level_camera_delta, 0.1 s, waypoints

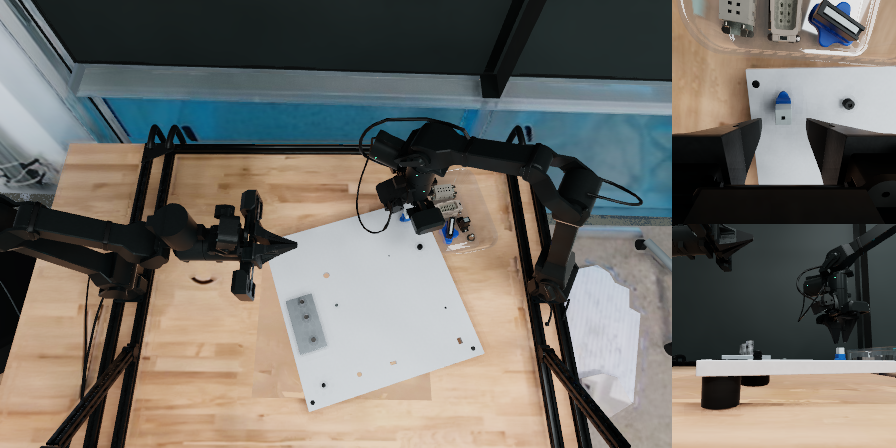R 171 940 476, 2 100 0, 28 -1 -96, 40. Camera 1030, 0 91 42, 100 0 0

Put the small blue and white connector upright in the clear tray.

R499522501500501500494
